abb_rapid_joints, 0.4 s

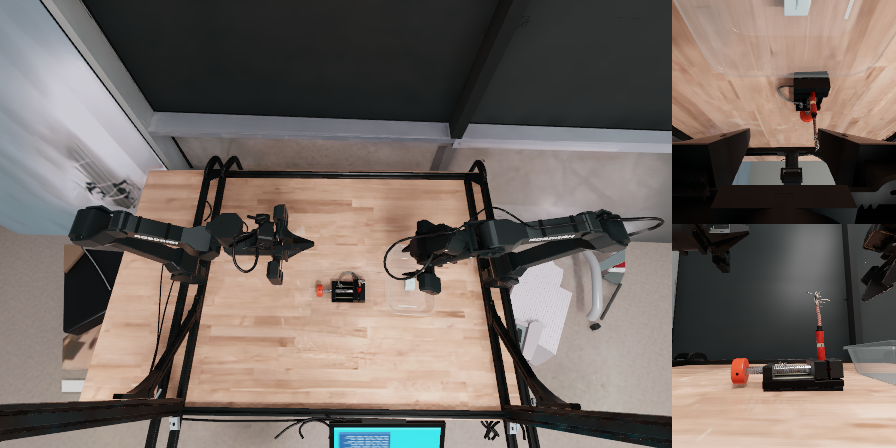R joints 3 59 43 -33 4 5, 291 6 161, 66 -3 -75, 5 100 0, 63. Camera 473 324 1046, 1 -44 -90, -100 -2 0
MoveAbsJ [3.3,59.0,42.8,-33.2,3.7,4.9], vmax, fine, tool0;
g_MoveTo 62.8;

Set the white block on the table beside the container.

MoveAbsJ [4.0,63.3,44.3,-41.3,3.3,6.5], vmax, fine, tool0;
g_MoveTo 59.3;
